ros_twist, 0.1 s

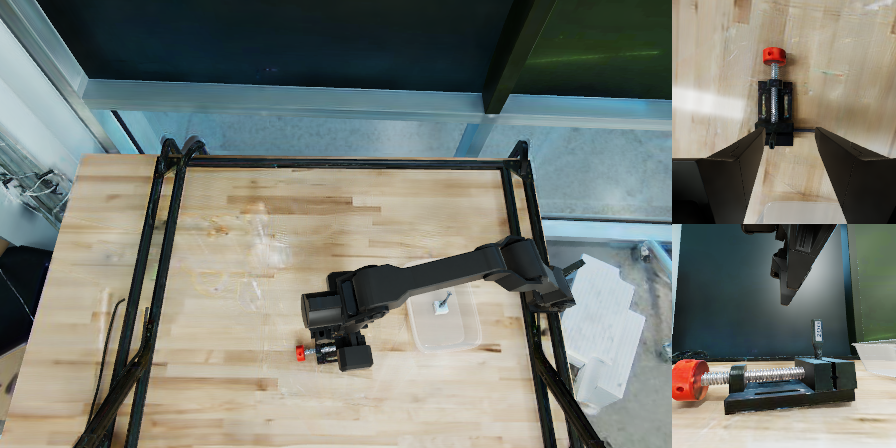R 461 95 117, 20 4 -98, 16 -99 -1, 45. Camera 474 298 1056, 0 -42 -91, -100 -1 1

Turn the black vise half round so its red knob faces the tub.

twist: {linear: {x: 0.090, y: 0.059, z: -0.119}, angular: {x: -0.06, y: 0.10, z: 0.00}}
gripper: {position: 0.044}
